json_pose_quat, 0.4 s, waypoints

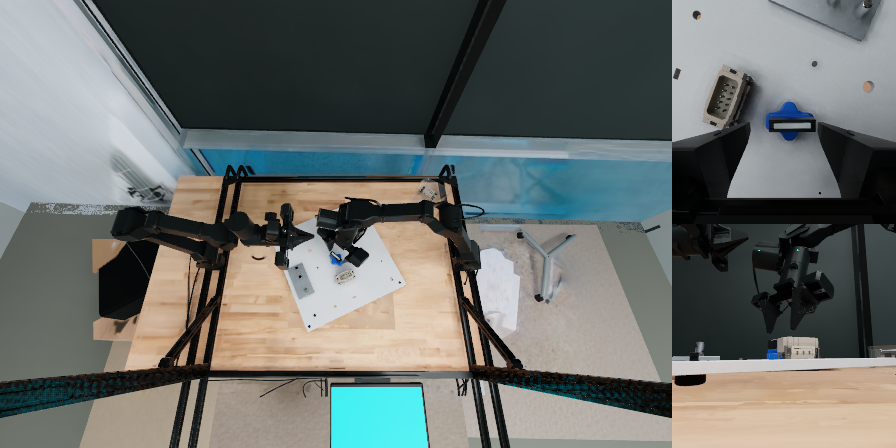R 465 2 96, 22 26 -94, 75 -66 -1, 60. Camera 459 307 1025, 1 -42 -91, -100 -2 -1
{"arm": {"position": [0.465, 0.002, 0.096], "rotation": [0.076, -0.898, -0.403, -0.158], "gripper": 0.060}}

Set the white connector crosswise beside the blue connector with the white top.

{"arm": {"position": [0.425, 0.044, 0.100], "rotation": [0.042, -0.960, -0.258, -0.103], "gripper": 0.051}}
